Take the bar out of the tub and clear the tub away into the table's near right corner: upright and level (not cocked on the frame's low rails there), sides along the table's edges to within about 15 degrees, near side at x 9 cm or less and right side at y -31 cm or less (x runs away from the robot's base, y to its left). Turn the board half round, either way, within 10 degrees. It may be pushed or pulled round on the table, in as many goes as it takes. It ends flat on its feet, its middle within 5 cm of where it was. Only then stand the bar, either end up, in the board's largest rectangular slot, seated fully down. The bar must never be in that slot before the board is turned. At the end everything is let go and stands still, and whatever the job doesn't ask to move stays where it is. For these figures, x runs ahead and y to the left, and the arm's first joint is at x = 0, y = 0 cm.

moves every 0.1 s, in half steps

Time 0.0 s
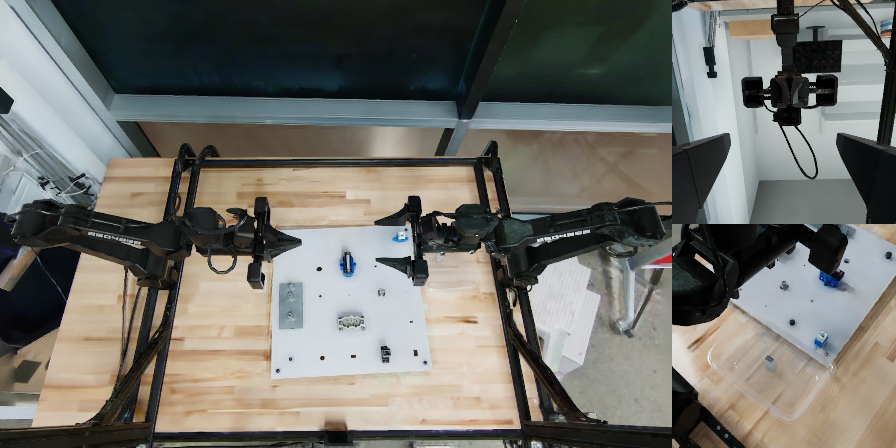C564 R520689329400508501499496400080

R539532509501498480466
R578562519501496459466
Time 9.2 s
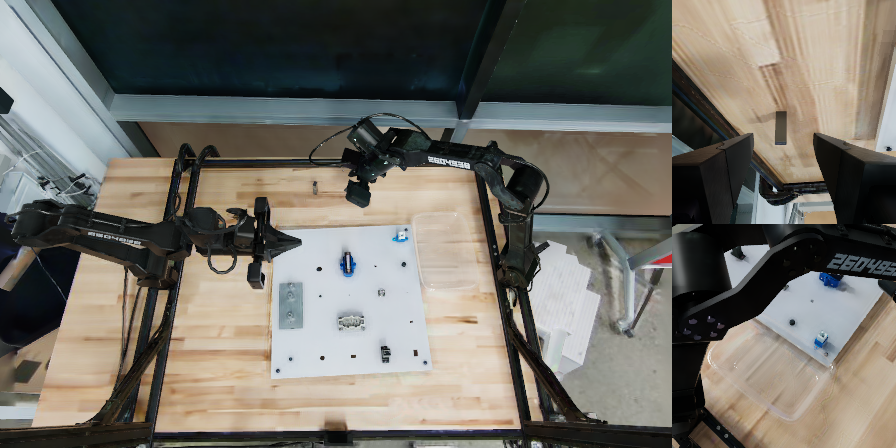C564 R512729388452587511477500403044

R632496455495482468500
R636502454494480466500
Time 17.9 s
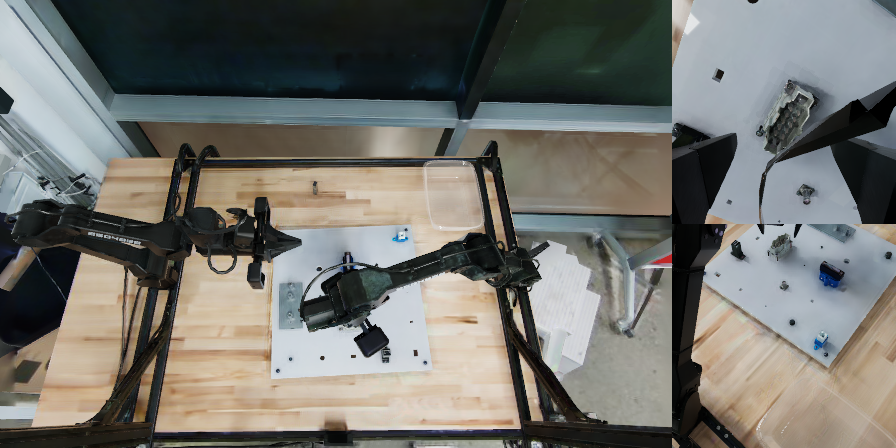C564 R509732297502600501446501584070

R500544498
R500554500
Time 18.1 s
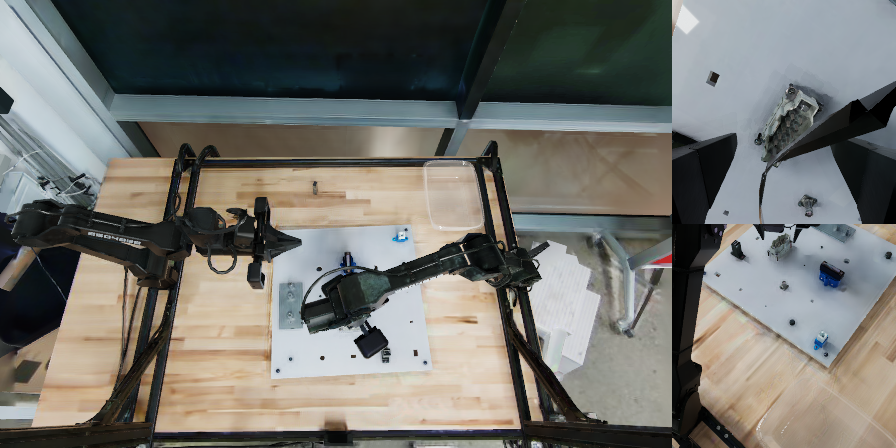C564 R509738297502600501446501584070

R501550502
R500540500
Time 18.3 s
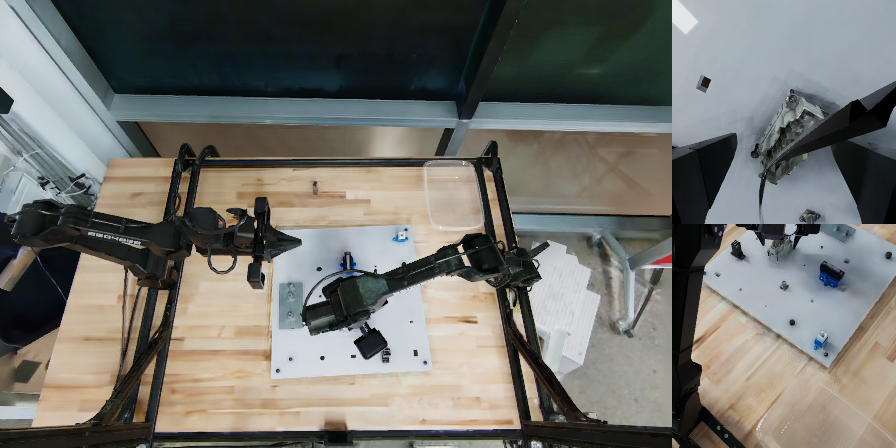C564 R509742297502600501446501584070

R500536500
R500520500
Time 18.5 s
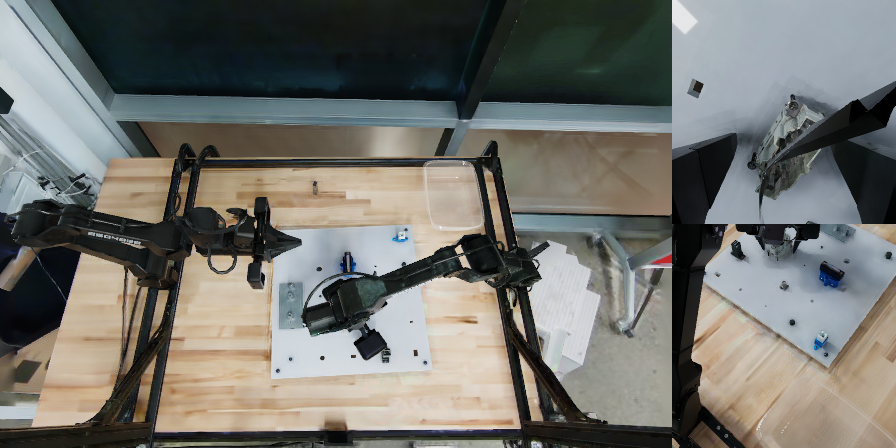C564 R509745297502600501446500584070

R502508500
hold
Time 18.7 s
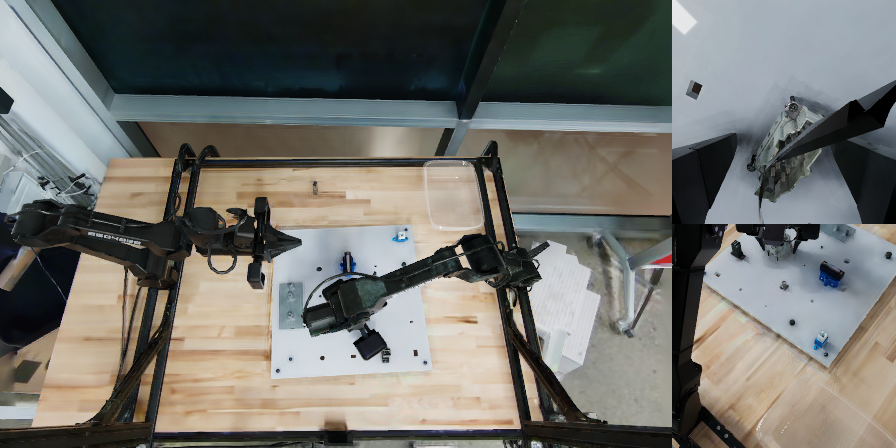C564 R509745297502600501446500584070

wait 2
R501504502
hold
R502502500500500498460
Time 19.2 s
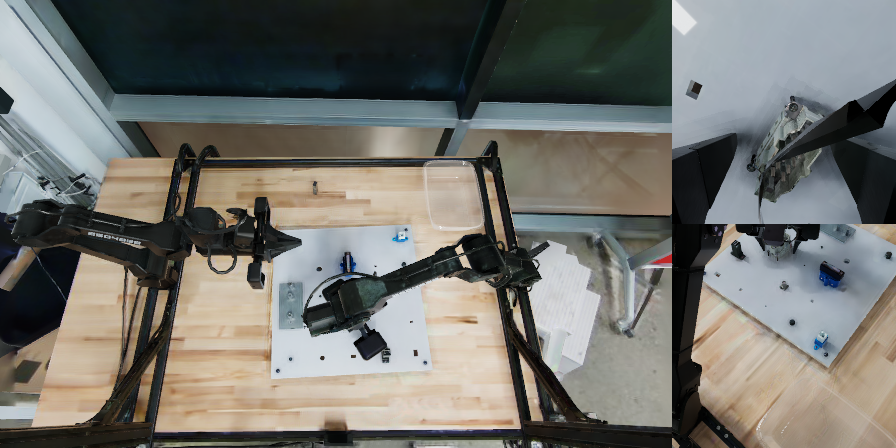C564 R509745297501600501446500584064

R500502500500500498460
R500500500500500500460
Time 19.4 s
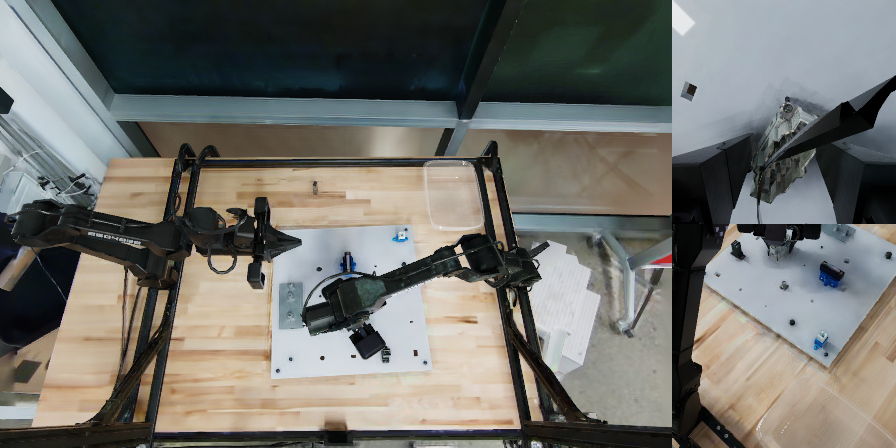C564 R508745298501600501447500585044

R500502498500500500460
R502502499500500500460
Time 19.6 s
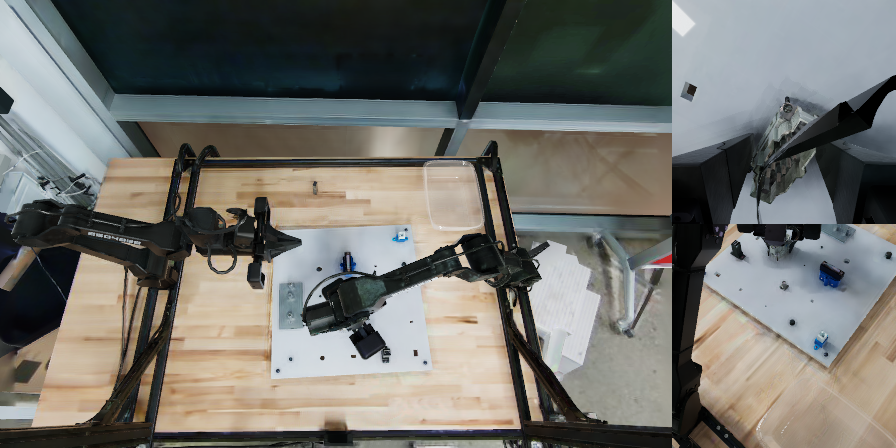C564 R508745298501600501447500585044

R500500498500500500460
R503502497
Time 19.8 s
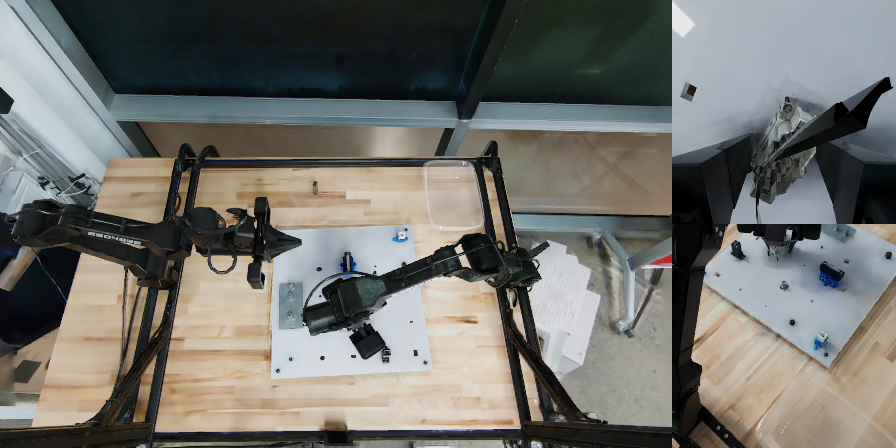C564 R508745298501600501447499585044

R503502497
R503502497
hold
R503502497
R503502497
R506496499499494498490
R510490500499488498490
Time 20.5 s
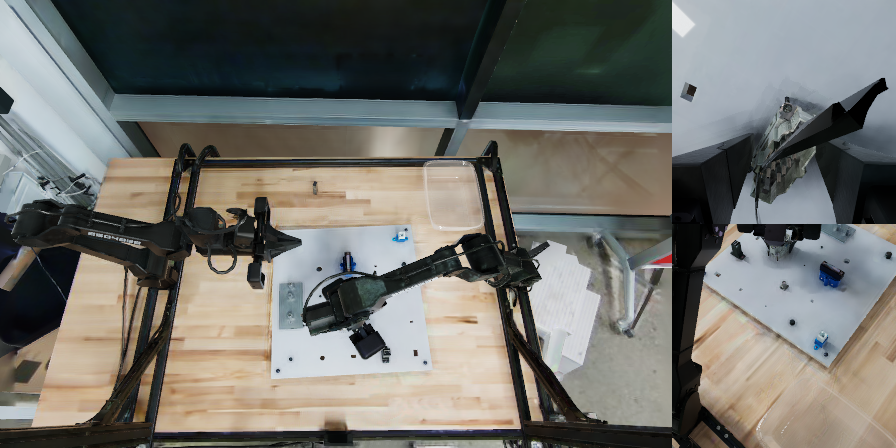C564 R509745298501600501447500585044

R514490501500478500490
R518490500500470500490
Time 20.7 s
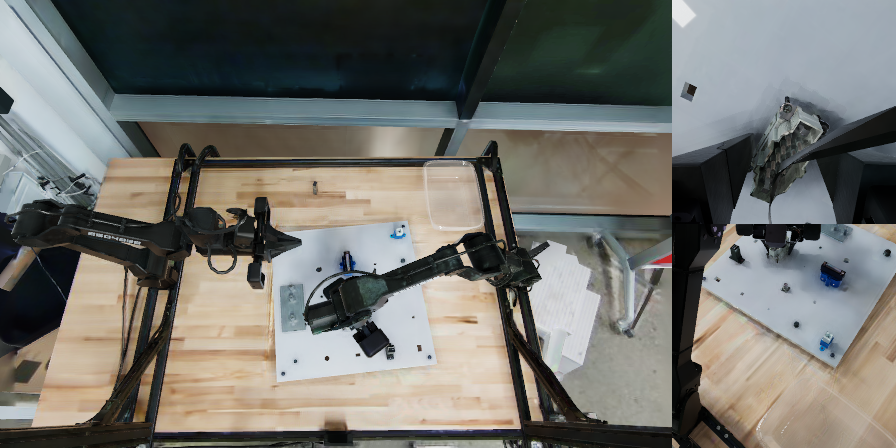C564 R511745299503600502441500580044

R522490501500462500490
R524492504498458501490
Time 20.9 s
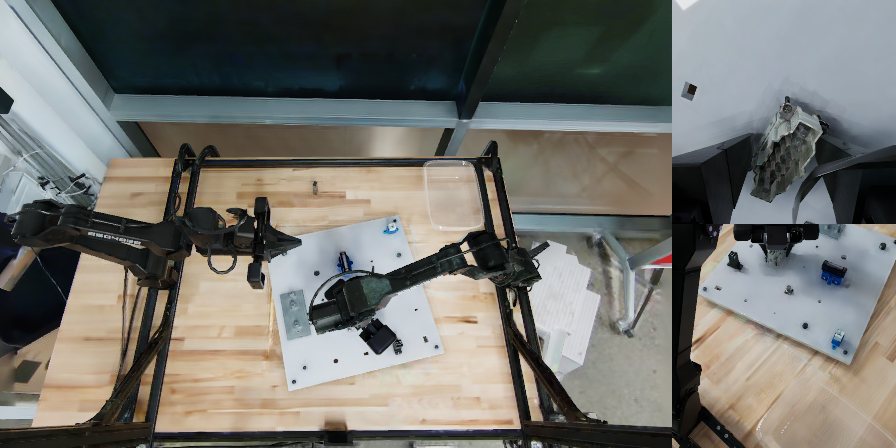C564 R514745299504600502431501572044

R523492508498458501490
R520492509500458502490
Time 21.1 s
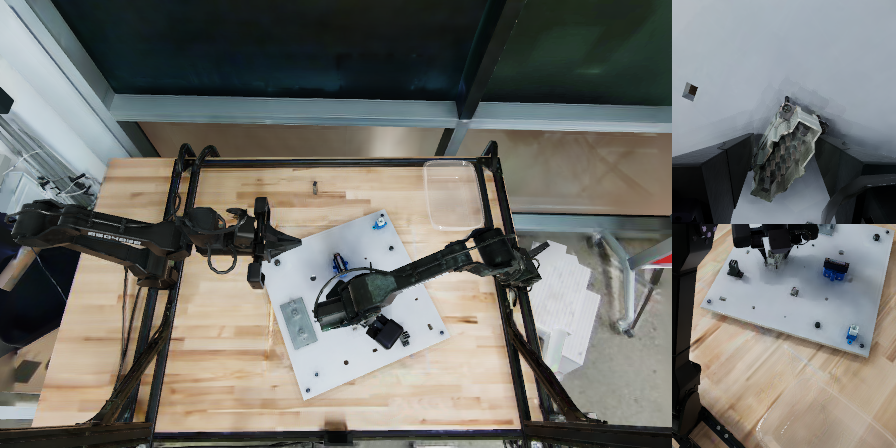C564 R516745300504600501421502562043

R520492511499458504490
R522494511500458502490
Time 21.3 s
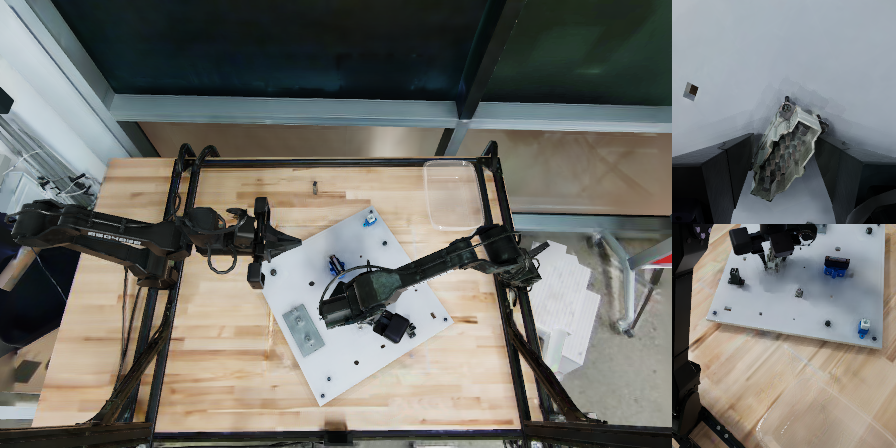C564 R519745301504600501413503550043

R517492514500458502490
R517492516500458502490
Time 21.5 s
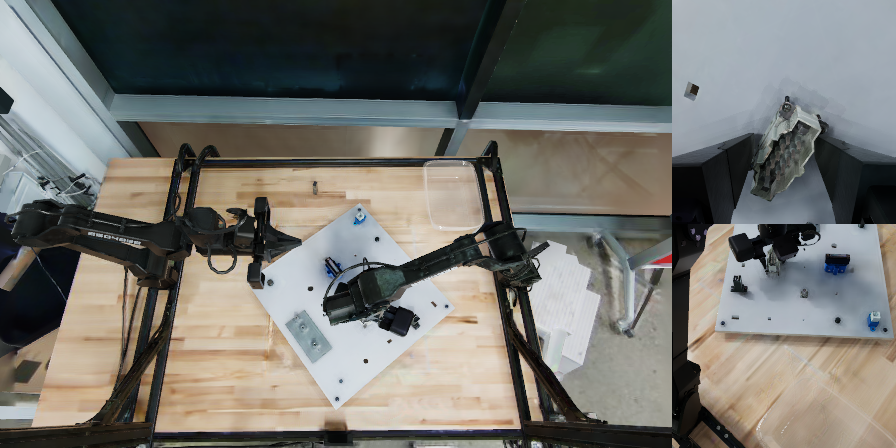C564 R521745302504600501407503537043

R516492520499458504490
R516492520499458504490
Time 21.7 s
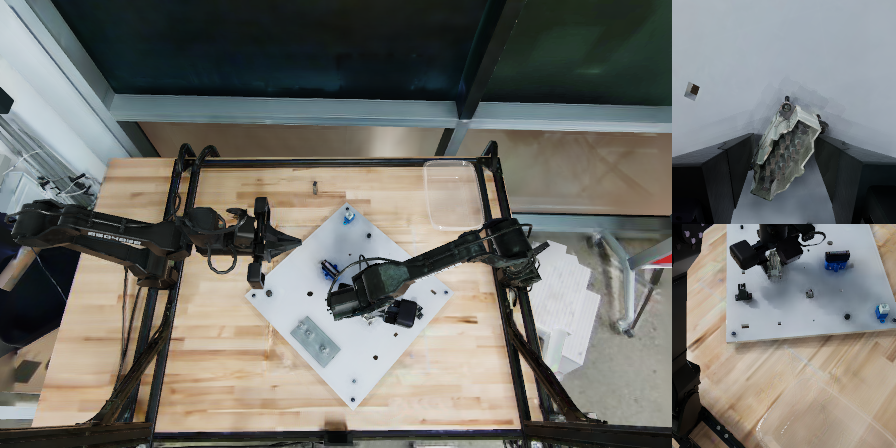C564 R522745304503600501404503528043

R513492522500458502490
R511490521500456502490
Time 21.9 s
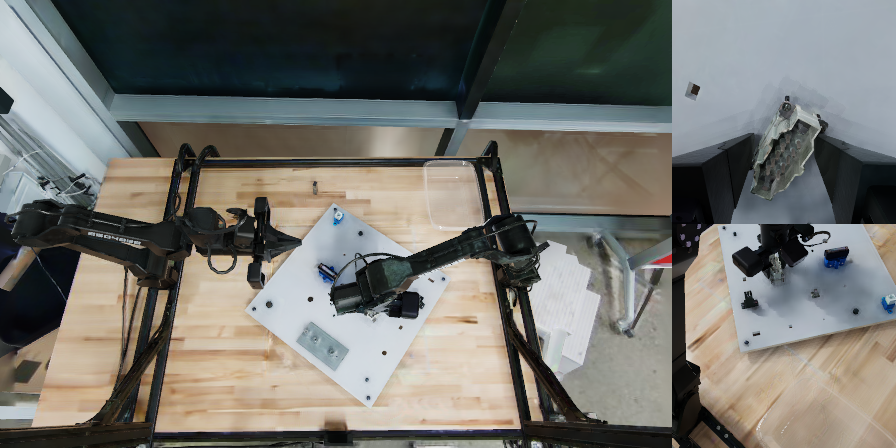C564 R524745306503600501401503514043

R509490523500458502490
R509492523497458503490
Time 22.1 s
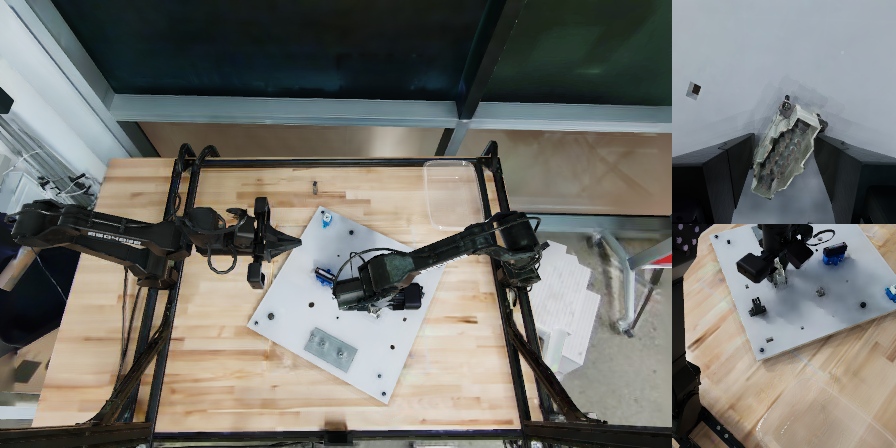C564 R526744309503600501400503496042

R507492524499458504490
R507492524500458502490
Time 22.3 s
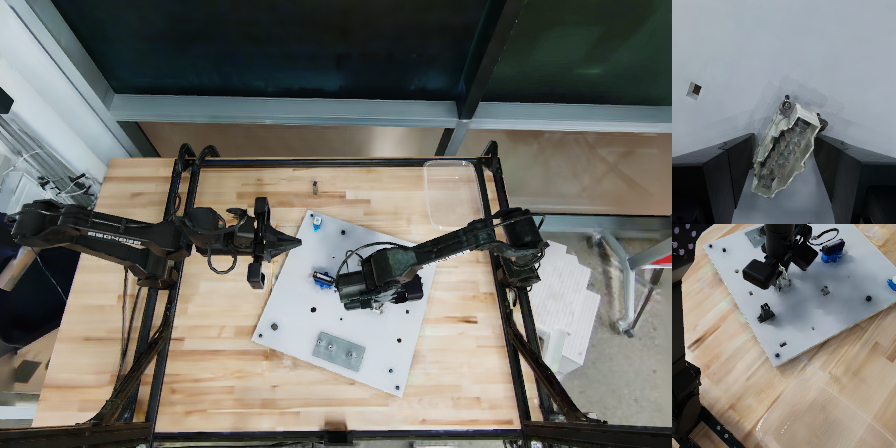C564 R527744312503600500402503482042

R504492526500458502490
R502492525499458504490
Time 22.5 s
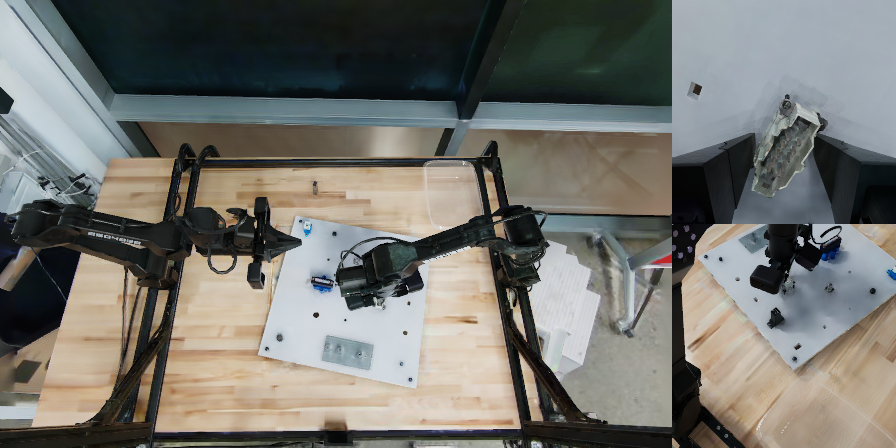C564 R528744314503600500405503469042

R502492525500458502490
R500492527500458502490
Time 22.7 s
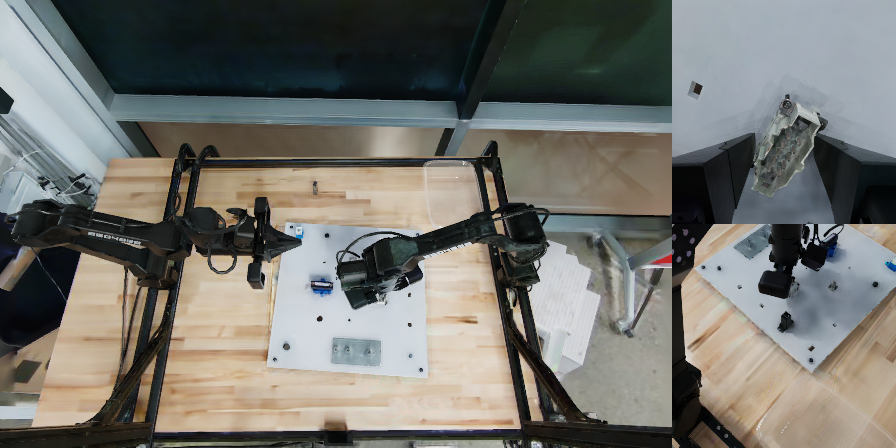C564 R528744316503600500409503459042

R497492528500456502490
R496492526500458502490
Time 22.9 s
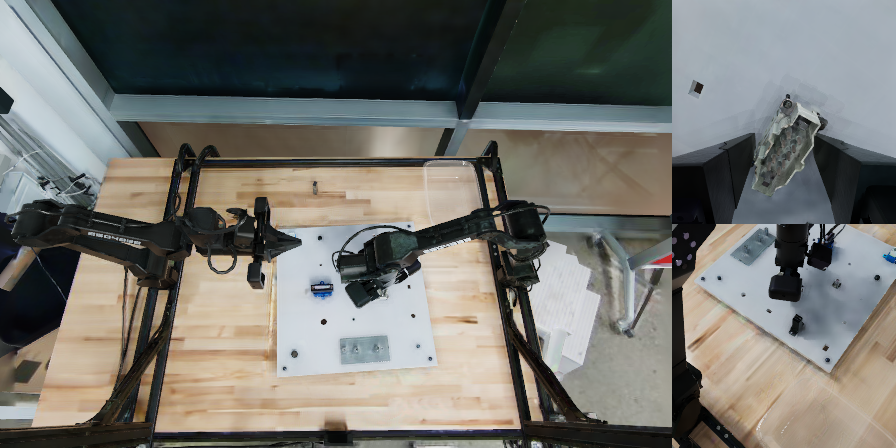C564 R529744320503600500418502444042

R492492525499458504490
R492492525498458501490
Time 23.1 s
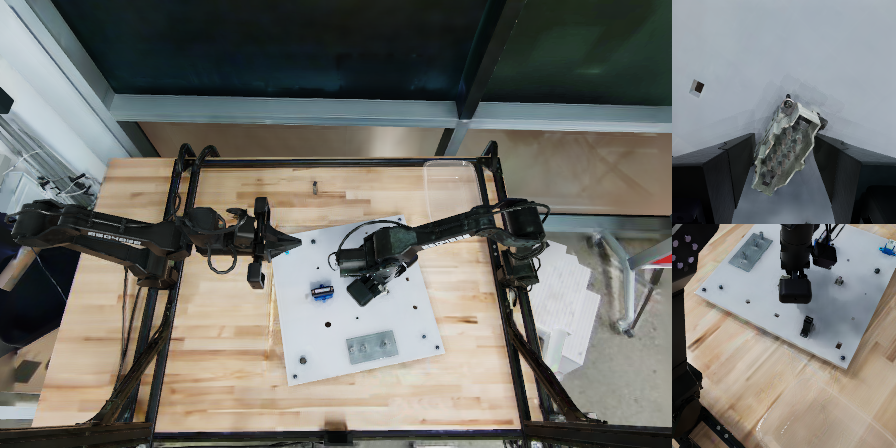C564 R528743322503600500424502436042

R490492526500458502490
R488492524500458502490
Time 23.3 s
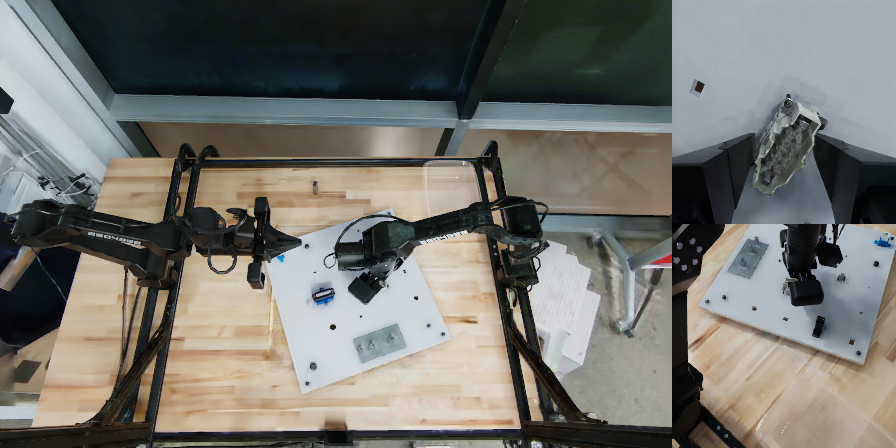C564 R528743326503600500436501423042

R486492523500458502490
R487494521500458502490
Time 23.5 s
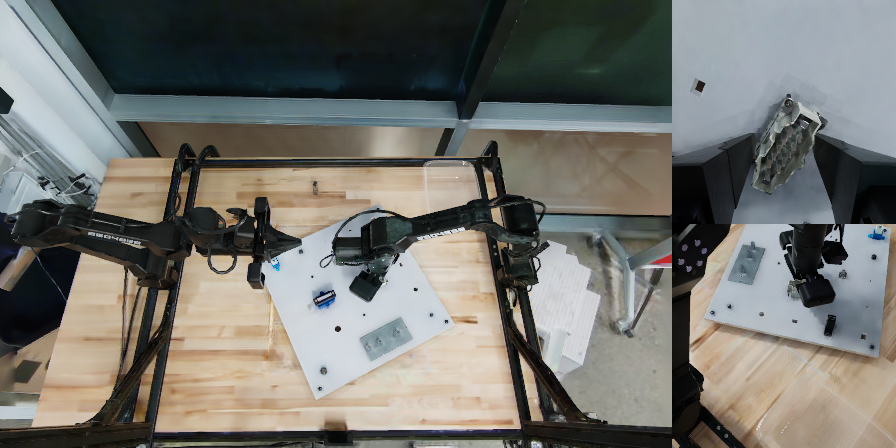C564 R527743328503600500447501415042

R485492521500458502490
R481492520500456502490
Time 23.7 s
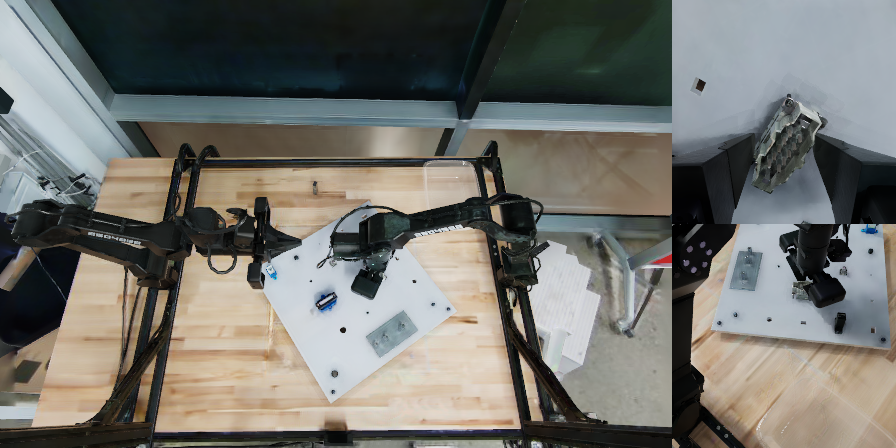C564 R525743330502600499460500409043

R479492520500456502490
R479494518500458502490
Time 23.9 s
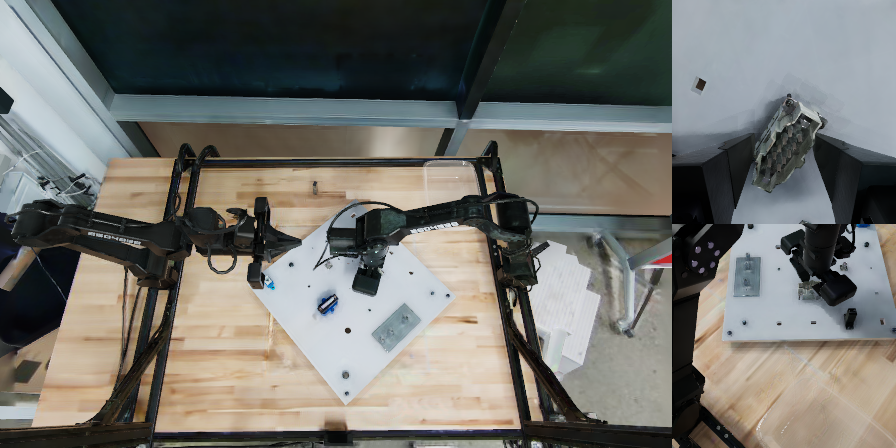C564 R523743333502600499473500404043

R480494516500458502490
R478494515500458502490
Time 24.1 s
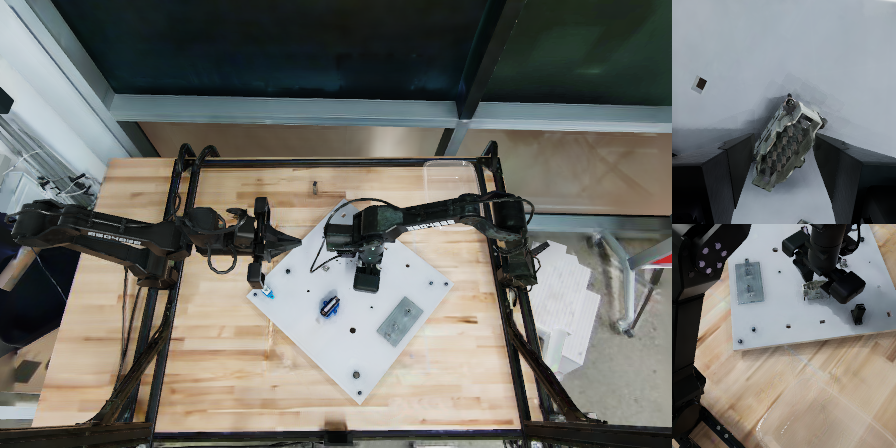C564 R522743334501600499486499401043

R476496513498456500490
R476494513500456502490
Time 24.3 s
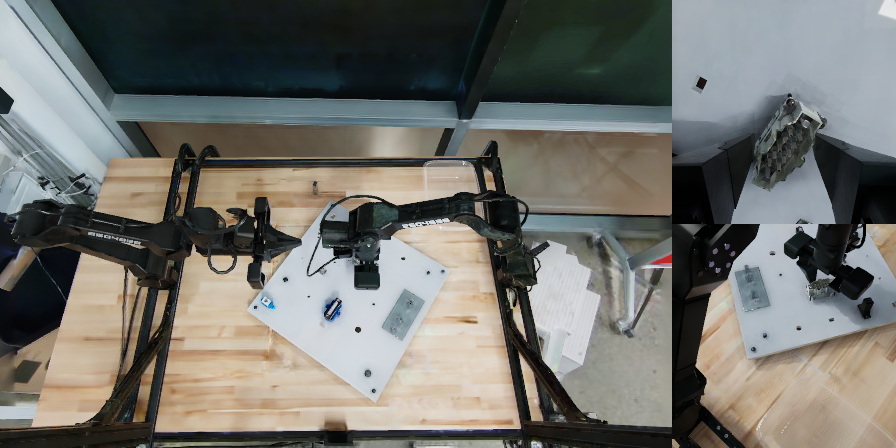C564 R520742336502600499500499400043

R477494511500458502490
R476494507500458500490
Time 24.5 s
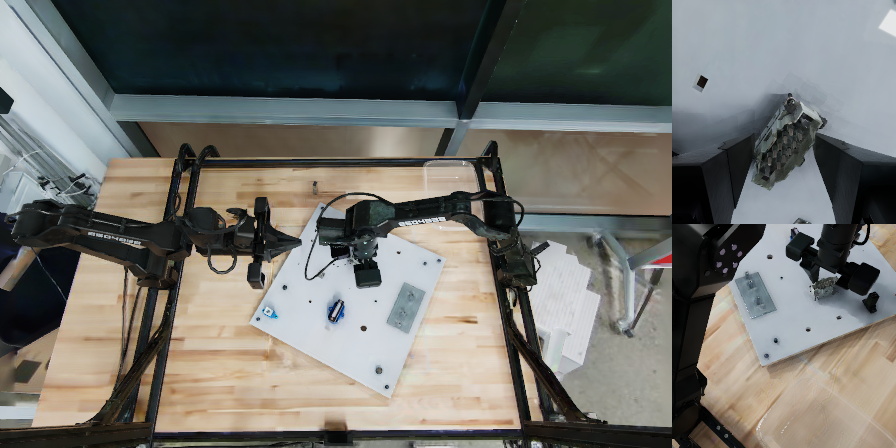C564 R518742337502600498514498401043

R472494506500458500490
R472494504500456500490
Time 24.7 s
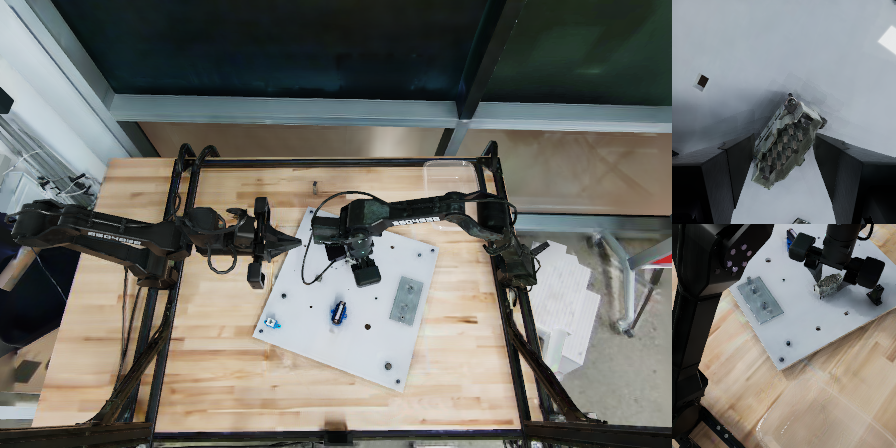C564 R515742338502600498528498404043

R472496504500456502490
R473494502500456502490
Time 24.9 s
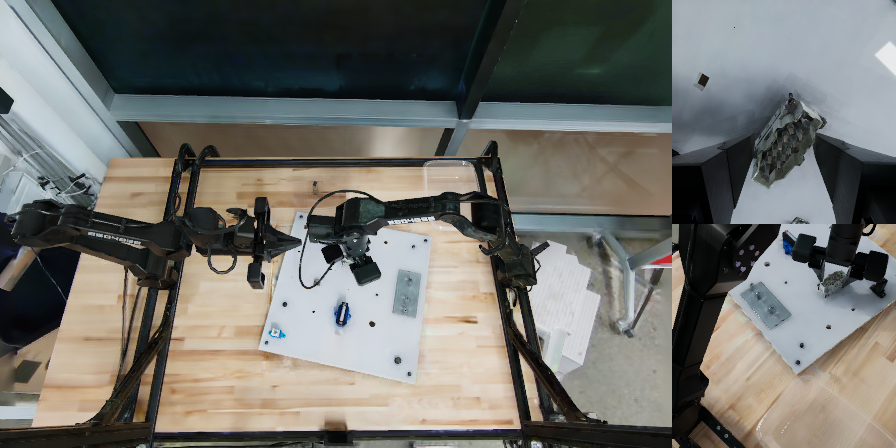C564 R513742339502600498541498409043

R476494498500462502490
R476496496500464500490
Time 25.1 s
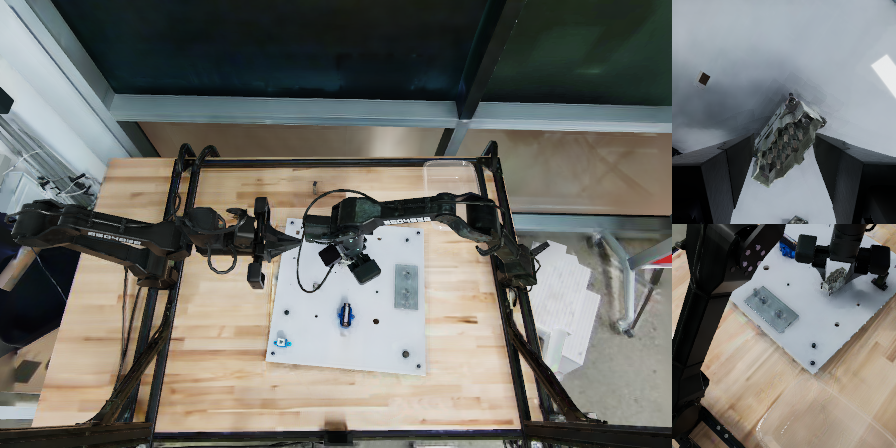C564 R510741339502600498552497414043

R486498497500478500490
R494498499500490500490
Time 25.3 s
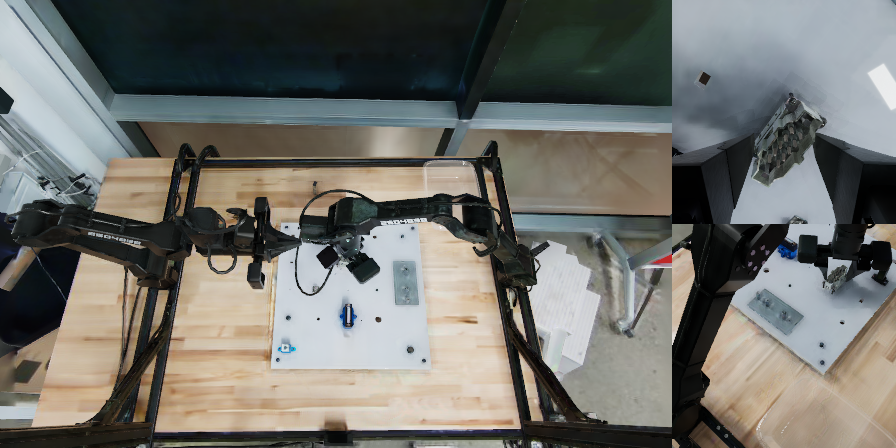C564 R509741339502600498557497418043

hold
hold
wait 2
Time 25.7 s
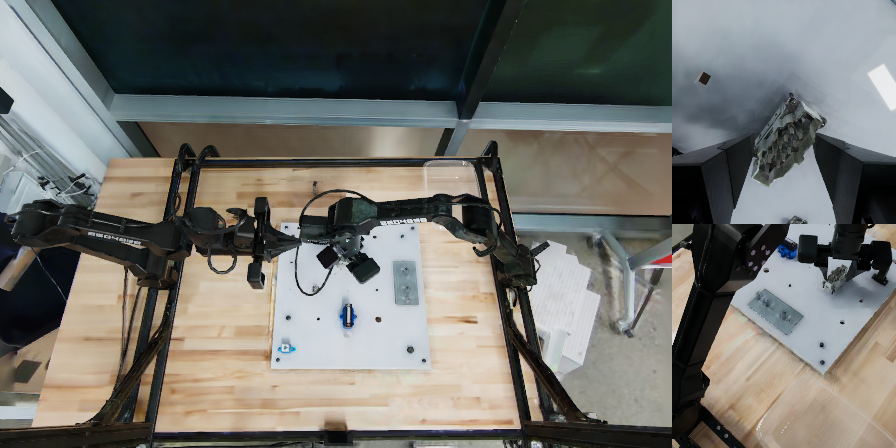C564 R509741339503600498557497418043

R499498498500498502517
R500500498500500500517
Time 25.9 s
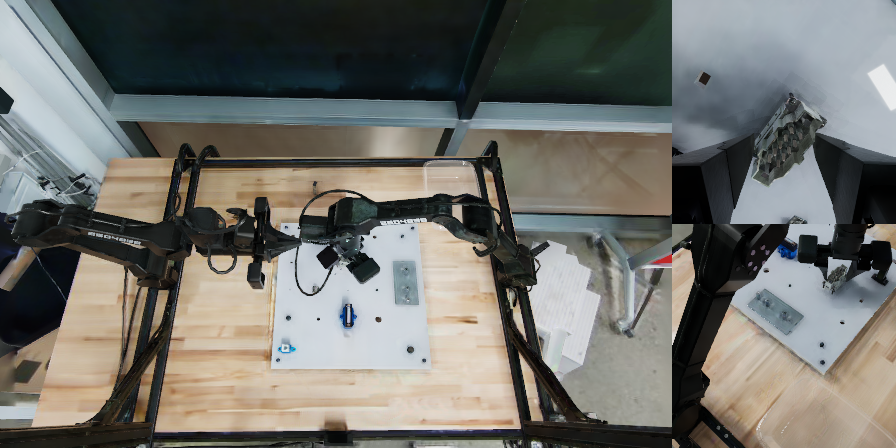C564 R509741338502600498558497419050

R500498498500500500515
hold
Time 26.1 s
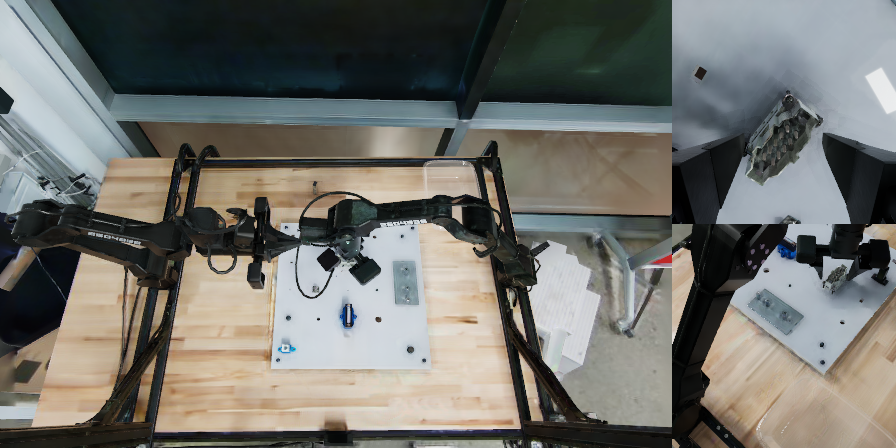C564 R509742338503600498560497420058

hold
hold
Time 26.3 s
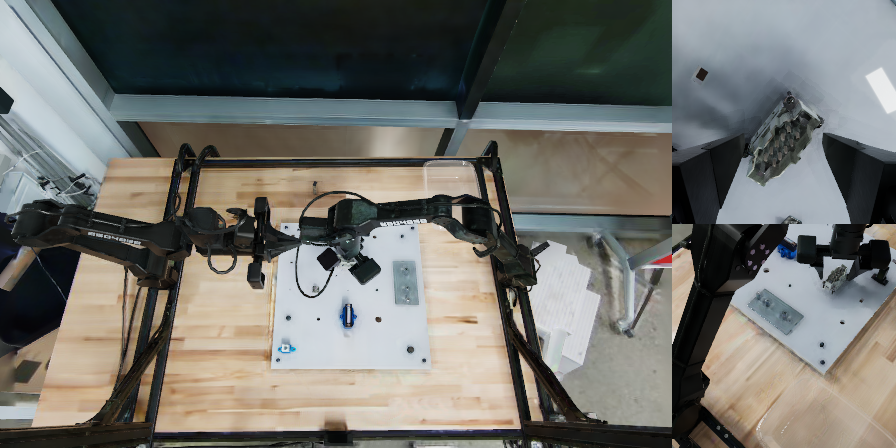C564 R509742338503600498560497420059

hold
R505474515498508510500
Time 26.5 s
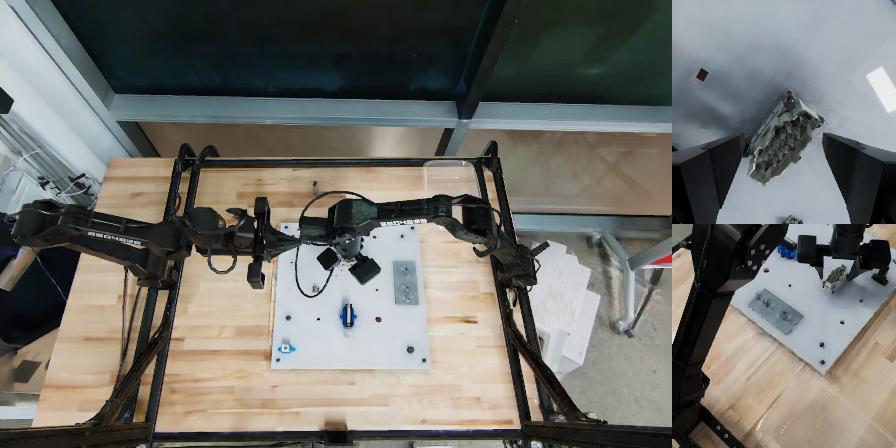C564 R509741338502600498559497419059

R510450529495514519500
R508442553492530525500
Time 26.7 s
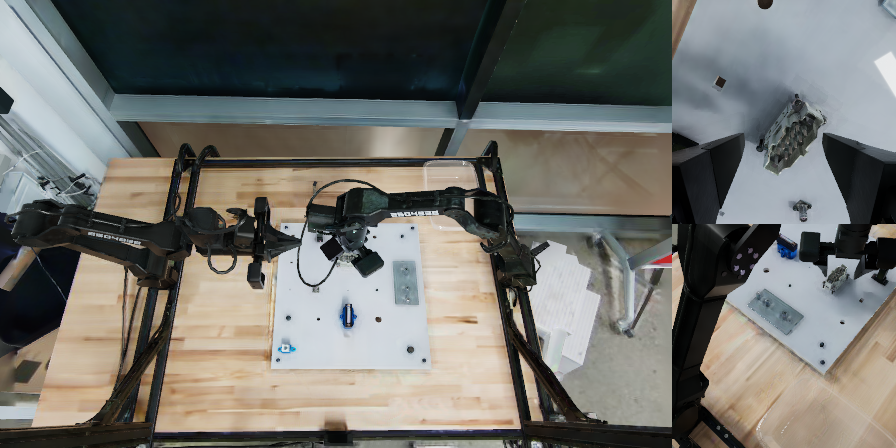C564 R510735342494600496553500415059

R504448569487542528500
R494456585485550529500
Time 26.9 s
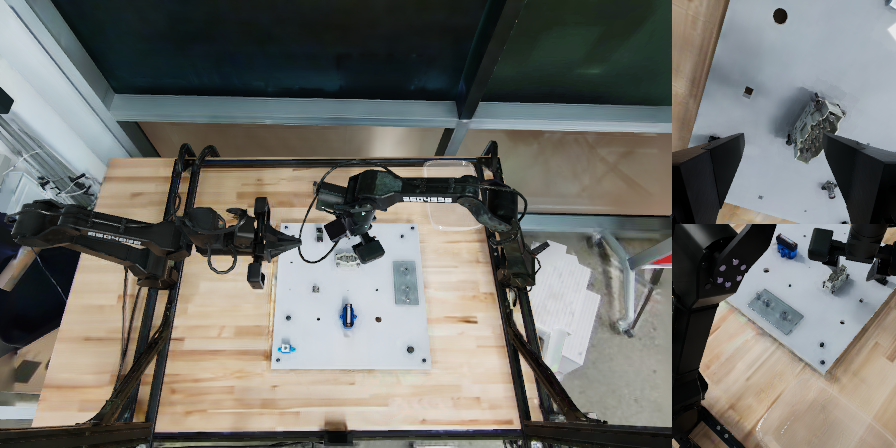C564 R510731347486599494543501410059

R486462593486552532500
R469476604493552531500
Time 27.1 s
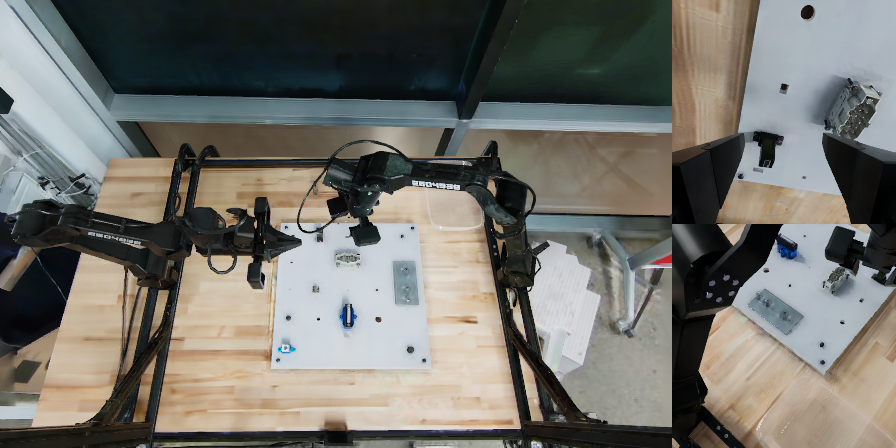C564 R508727359472596494522500402059

R460488608497550530500
R451498610499548529500
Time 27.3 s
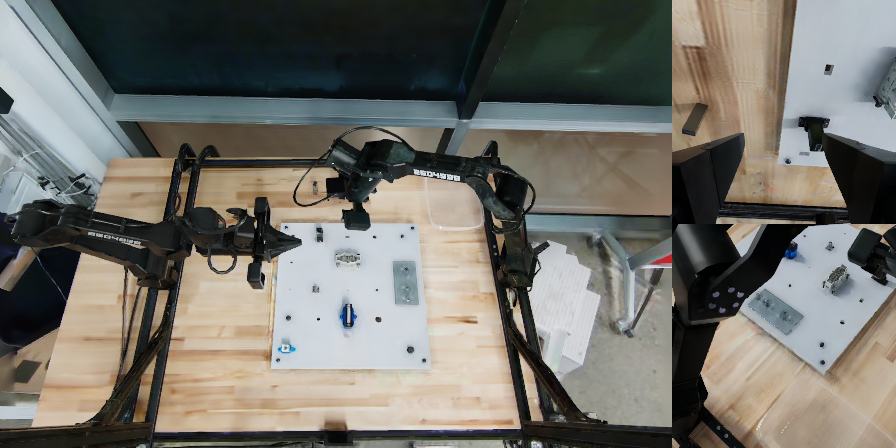C564 R505726367464593498508501400059

R446502613500548527500
R448506605500544525500
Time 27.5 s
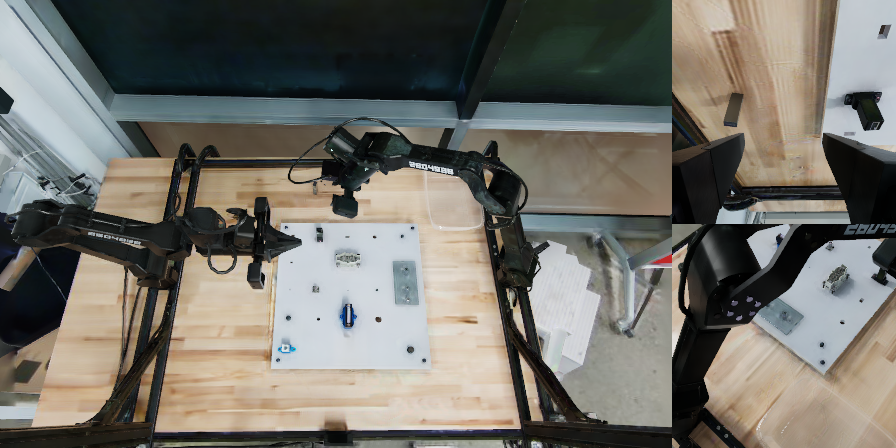C564 R499727378455589504492501400059

R453508596501538523500
R458520572500522518500
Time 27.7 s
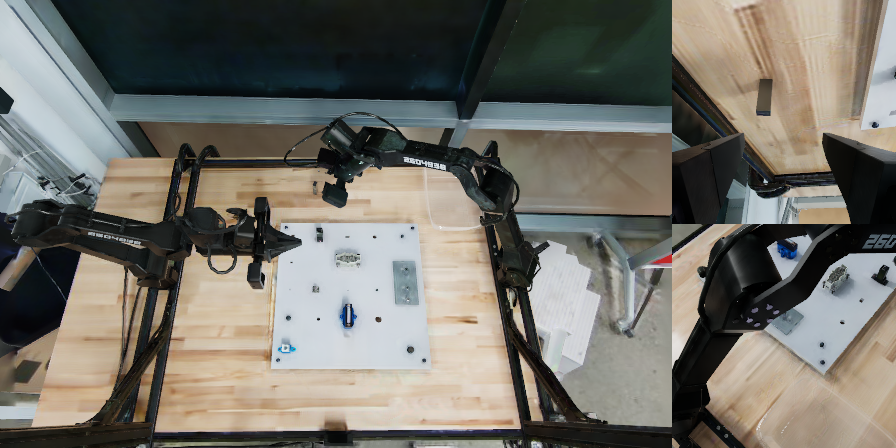C564 R493728390449585513476500403059

R462526557500512516500
R479518530500504510500
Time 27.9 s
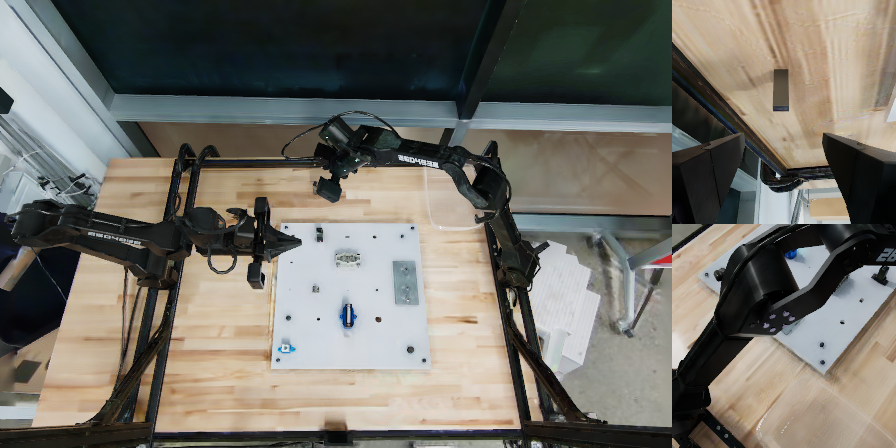C564 R490731394446583514474499404059

R494506509
hold
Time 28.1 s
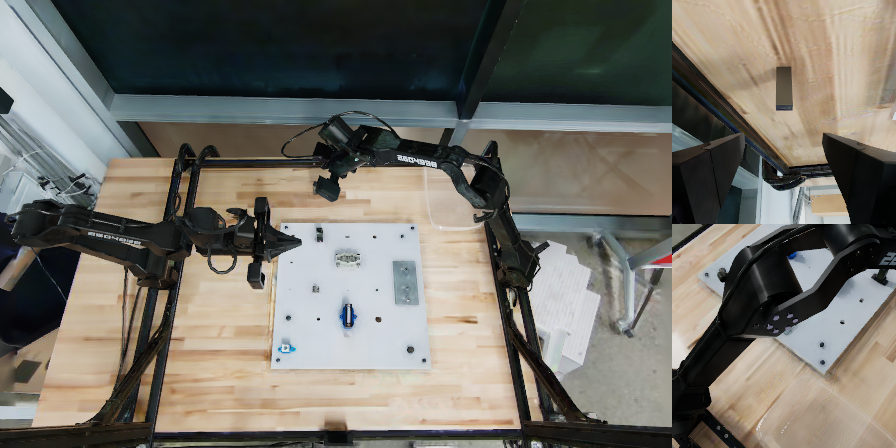C564 R489732395444582514473498404059

hold
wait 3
R489522504
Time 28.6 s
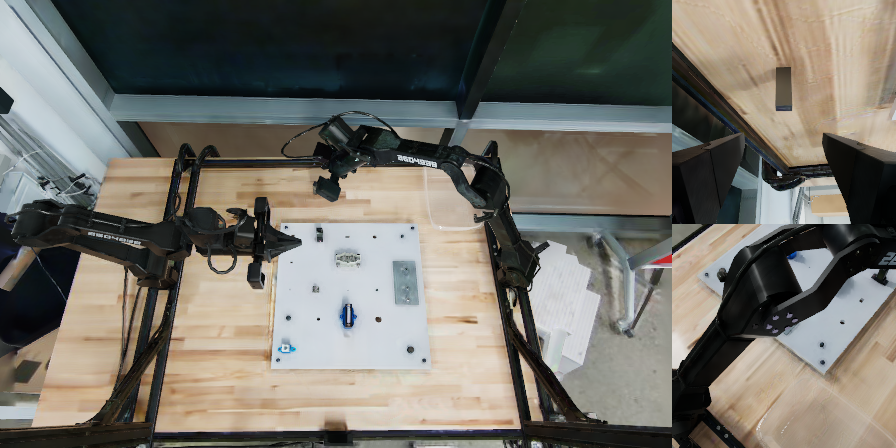C564 R489732395444582514473498404059

R478544505
R478550507
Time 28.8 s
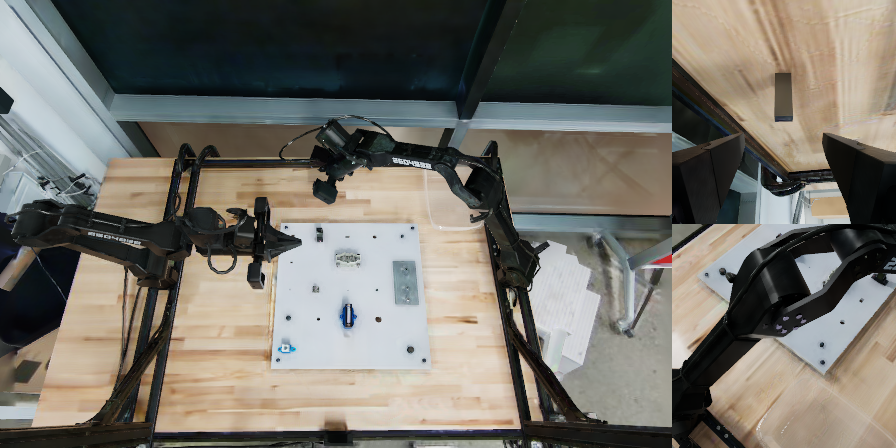C564 R487737395444582514473498404059

R482544506
R488534505
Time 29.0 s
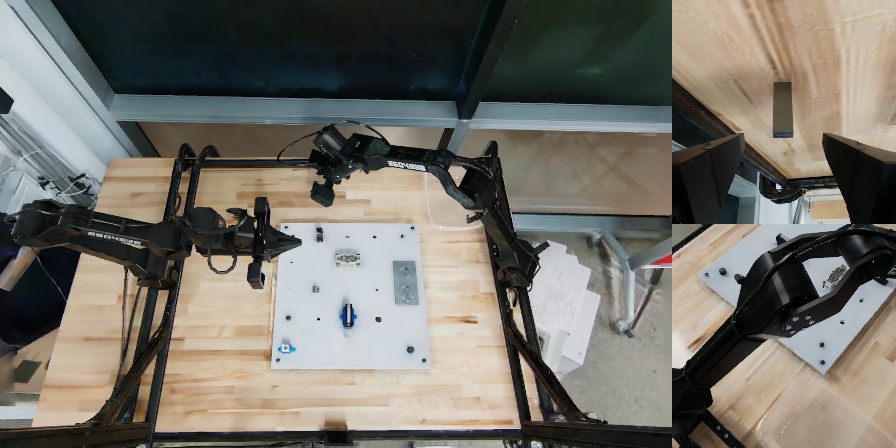C564 R485741396444582514474498404059

R491530502
R496518501
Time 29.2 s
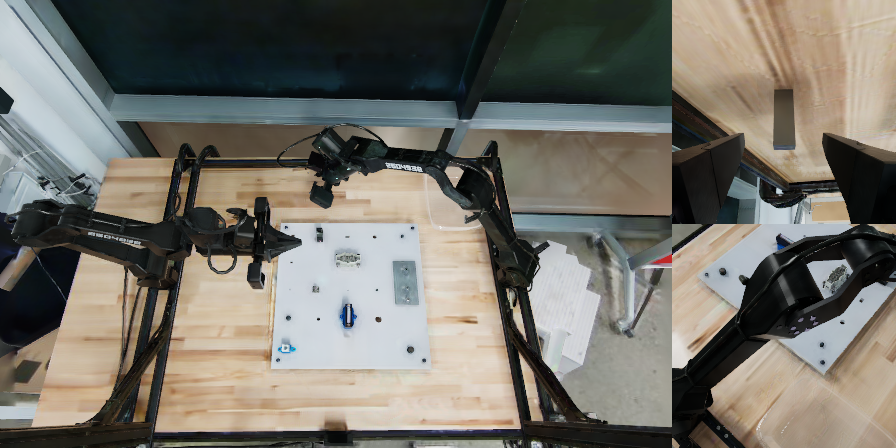C564 R485743396444582514473498404059

R498506500
hold
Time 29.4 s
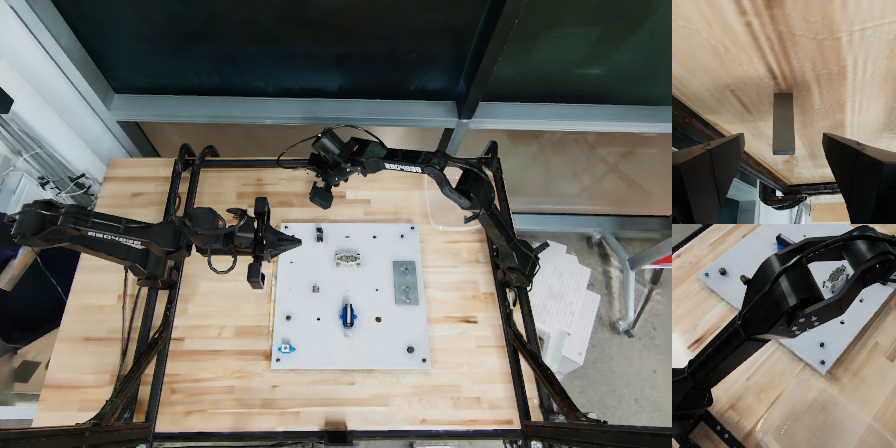C564 R485744396444582514473498404059

hold
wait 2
R500500500500500500460
